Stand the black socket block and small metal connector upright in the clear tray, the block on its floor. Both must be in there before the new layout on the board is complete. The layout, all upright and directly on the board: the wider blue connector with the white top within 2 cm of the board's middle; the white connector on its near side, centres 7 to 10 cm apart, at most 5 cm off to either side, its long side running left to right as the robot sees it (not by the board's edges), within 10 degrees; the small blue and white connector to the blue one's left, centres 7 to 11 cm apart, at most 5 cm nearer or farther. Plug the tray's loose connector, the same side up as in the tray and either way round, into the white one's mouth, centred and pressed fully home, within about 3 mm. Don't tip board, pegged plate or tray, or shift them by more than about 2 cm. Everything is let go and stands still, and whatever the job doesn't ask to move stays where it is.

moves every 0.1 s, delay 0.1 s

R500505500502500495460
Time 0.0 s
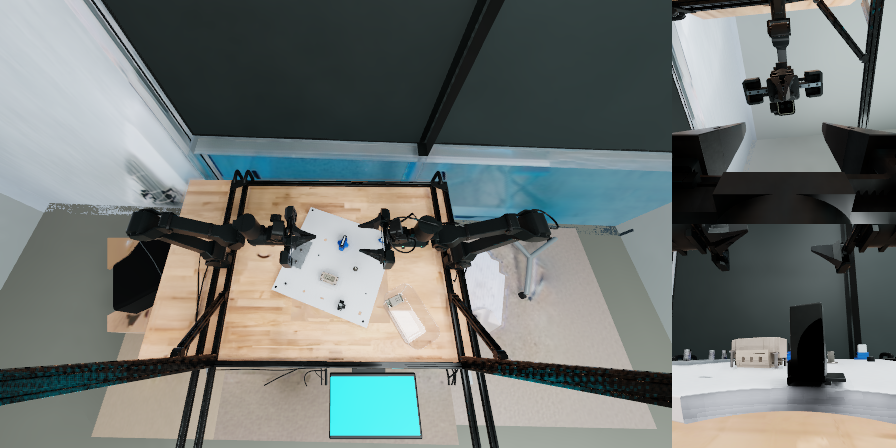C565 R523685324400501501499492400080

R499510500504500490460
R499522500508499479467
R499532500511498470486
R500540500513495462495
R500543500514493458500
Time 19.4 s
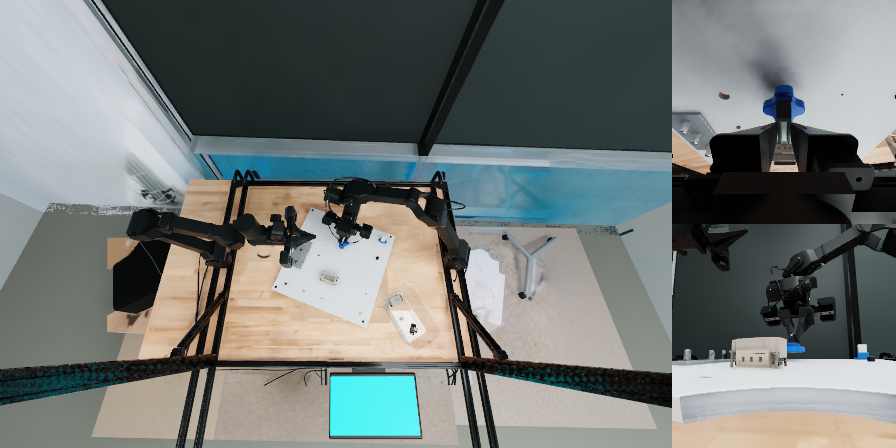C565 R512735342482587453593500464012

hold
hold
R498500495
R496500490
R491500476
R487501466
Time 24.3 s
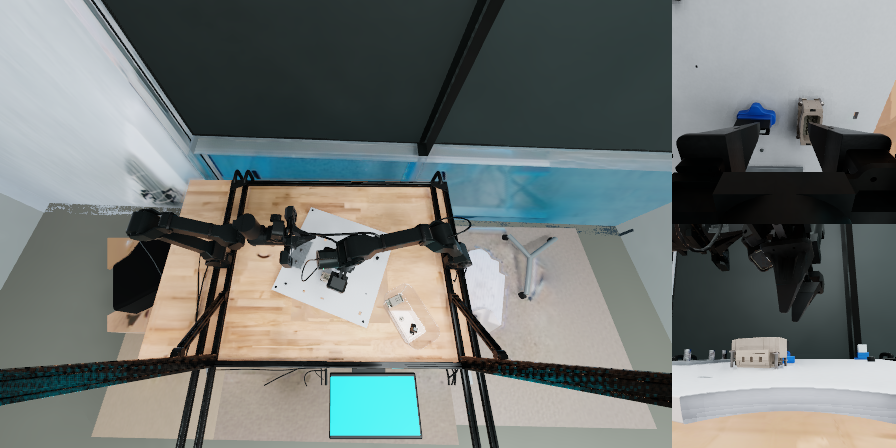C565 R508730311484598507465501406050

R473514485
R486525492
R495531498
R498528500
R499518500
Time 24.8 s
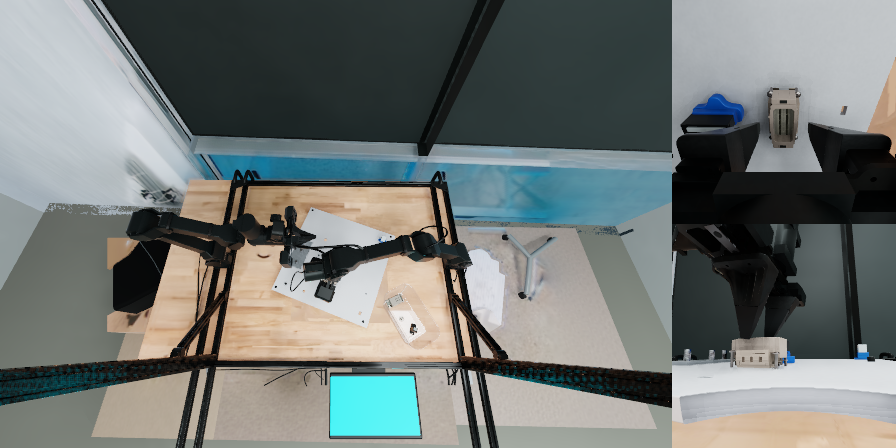C565 R499740306484599507465501406050

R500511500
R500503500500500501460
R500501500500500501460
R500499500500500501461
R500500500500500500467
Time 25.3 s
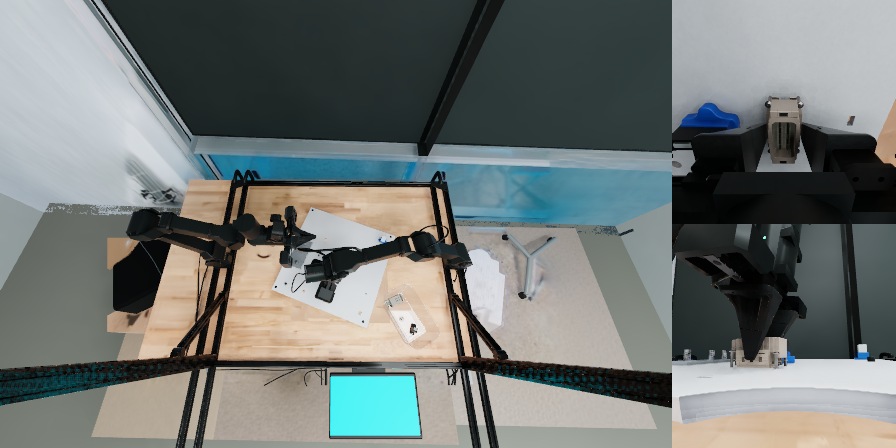C565 R499744306484598507465501406033

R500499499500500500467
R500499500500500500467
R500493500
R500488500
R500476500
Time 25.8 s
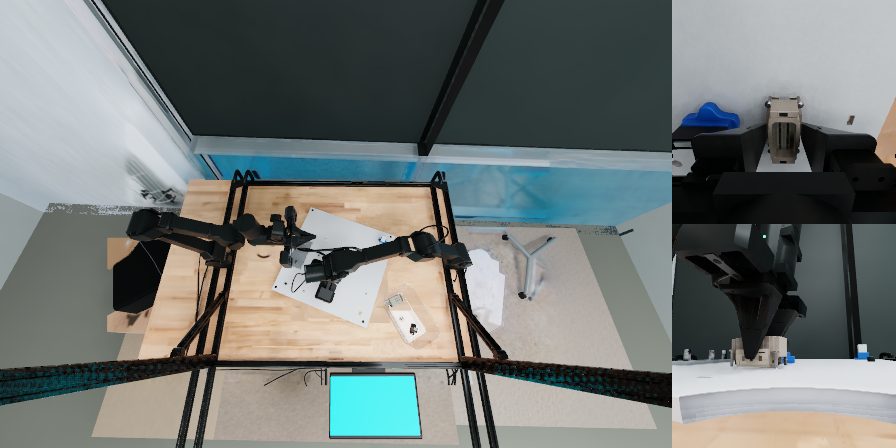C565 R499743306484598507465501406033

R501468500
R501473499
R501481500
R500492500
hold
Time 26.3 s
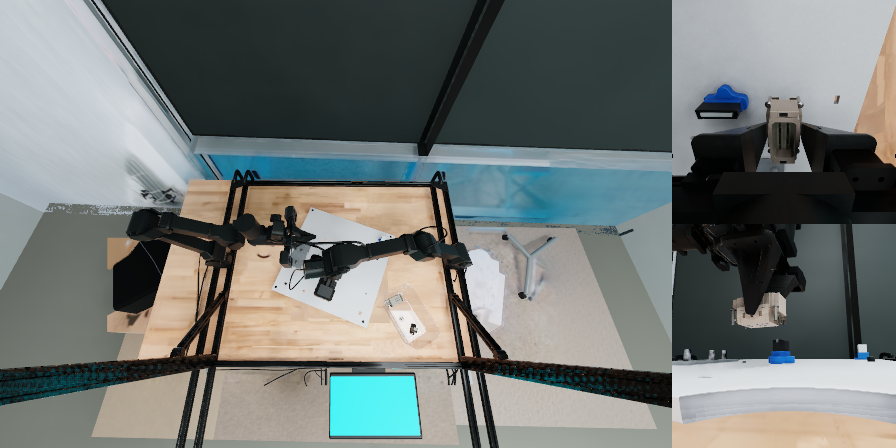C565 R499731306483598507465500406033

hold
hold
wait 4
R504501503500505500490
R508501506500510500490
R517501511499522500490
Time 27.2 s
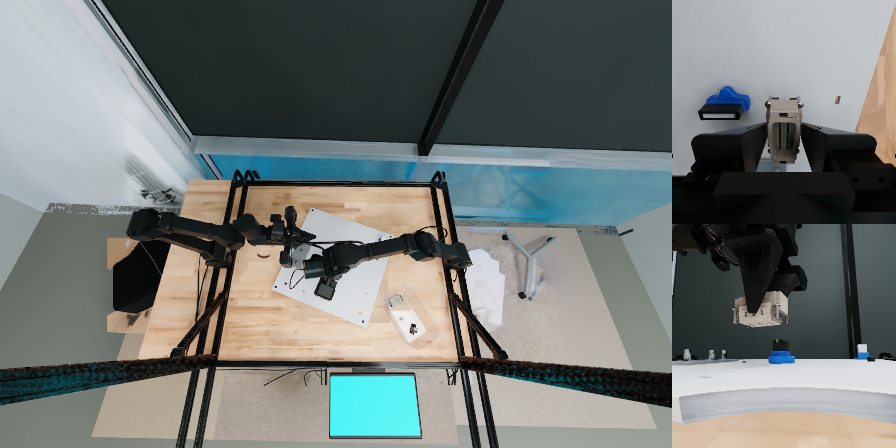C565 R500731307484598507461501408033

R525500517499532500490
R532501520499540500490
R535502522499544500490
R536504523499545501490
R536507523499545501490
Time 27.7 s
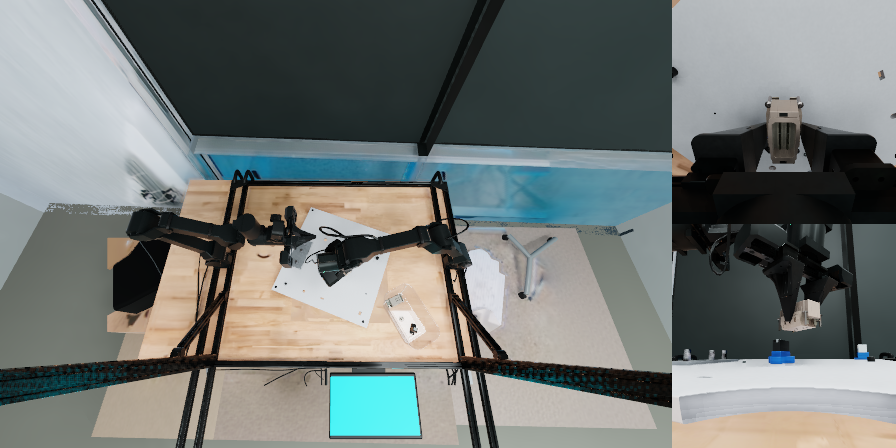C565 R514732315491598515415501447033

R532516520499540500490
R528524517499535500490
R517526511500521500490
R507524505500510500490
R501516500
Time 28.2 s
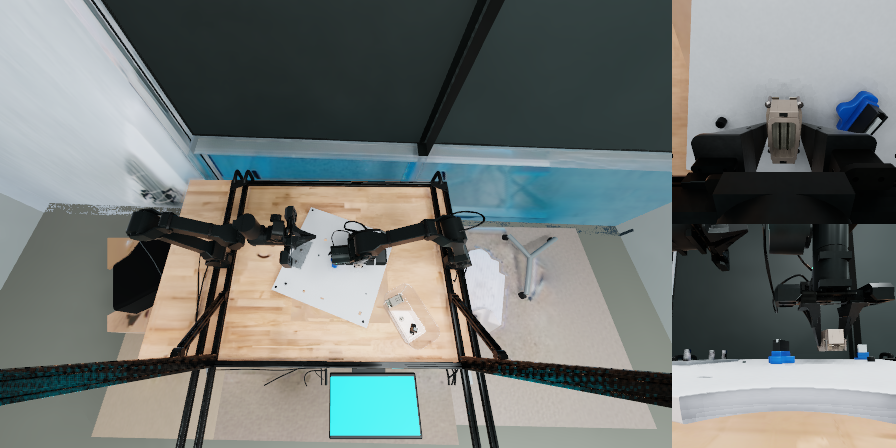C565 R527741324501598518400501501033

R500510500
R500504500500500501515
R501502500500500500515
R501500500500500500513
hold
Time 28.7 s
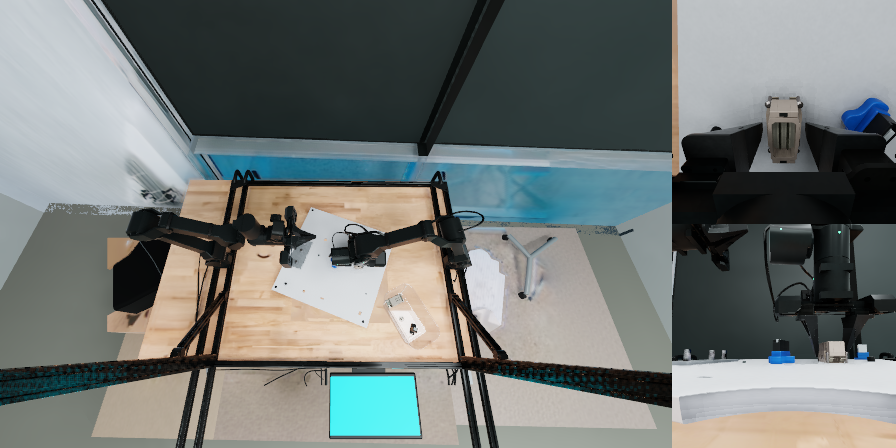C565 R527744324500598518400500502045

hold
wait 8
R499494500
R500487500
R501477501499501501500
R502472502
